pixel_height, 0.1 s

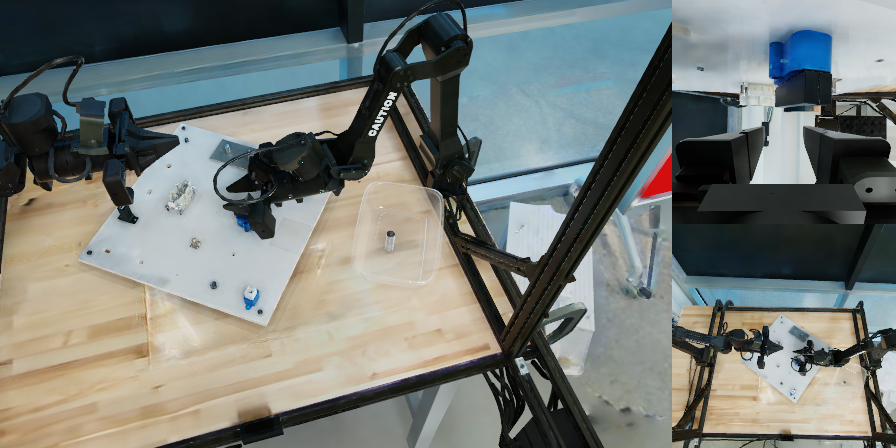R -196 798 649, -93 35 4, -3 2 -100, 36. Camera 892, 0 80 59, 100 0 0

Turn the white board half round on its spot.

R238201092499516501499
